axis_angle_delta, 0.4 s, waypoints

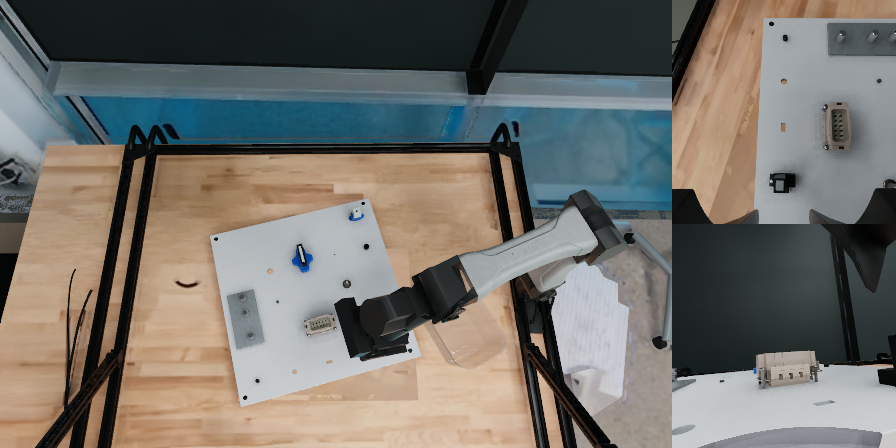R 361 133 134, 50 16 -85, 28 -96 -2, 43. Camera 452 307 1060, -2 -41 -91, -100 1 2

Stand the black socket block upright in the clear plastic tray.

position: -0.7 0.7 -2.2; rotation: -0.30 0.95 0.07 4.6; gripper: 4.4
